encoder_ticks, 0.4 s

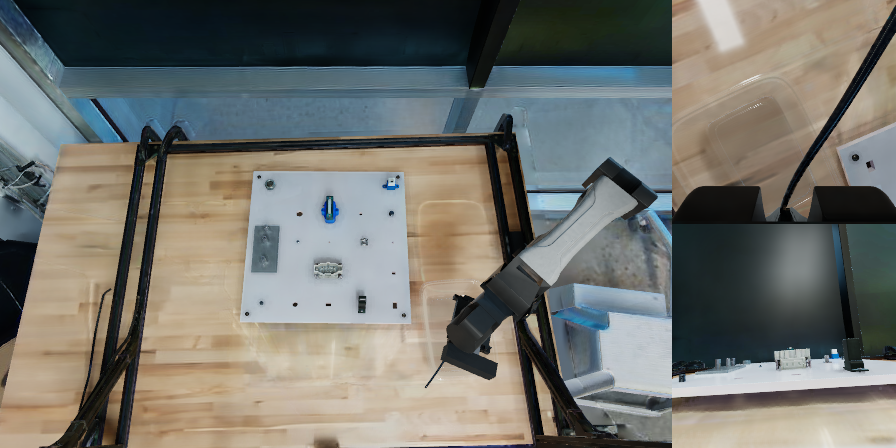R joints 40 74 57 -58 1 -28, 186 124 107, 20 14 -97, 91 -39 13, 6. Camera 430 315 1083, 0 -39 -92, -100 2 -1
2500,2888,2694,1384,2061,1730,6

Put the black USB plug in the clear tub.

2575,2973,2684,1388,2047,1611,0
